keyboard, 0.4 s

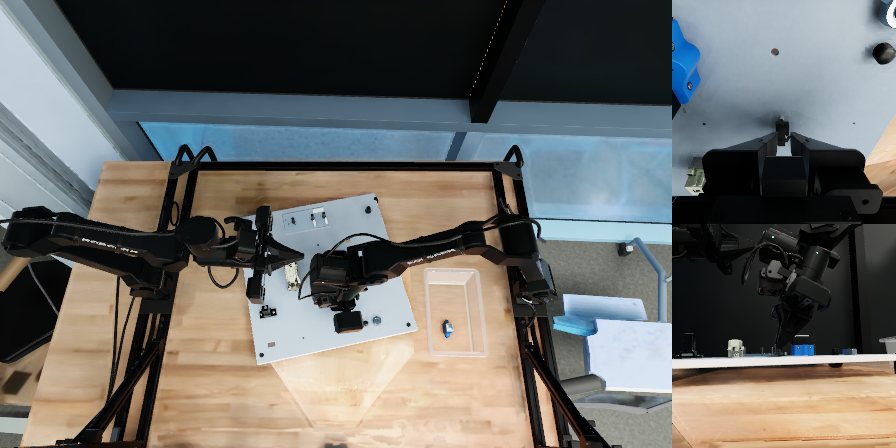R -23 998 274, -40 91 -8, 19 0 -98, 11. Camera 1053, -1 90 43, 100 1 0

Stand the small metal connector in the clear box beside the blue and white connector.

> d15 r26 x11
